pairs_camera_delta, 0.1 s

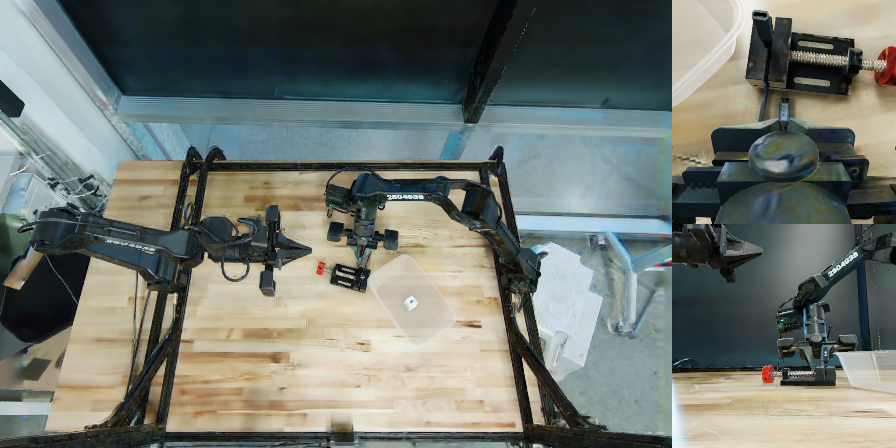R 68 89 1086, -5 79 61, -99 -14 10, 10. Camera 1040, 0 -41 -91

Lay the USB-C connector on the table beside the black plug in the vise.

position x=-1 y=+0 z=+0 rotation rx=-0.2 ry=+0.2 rz=-0.1 grip=+10
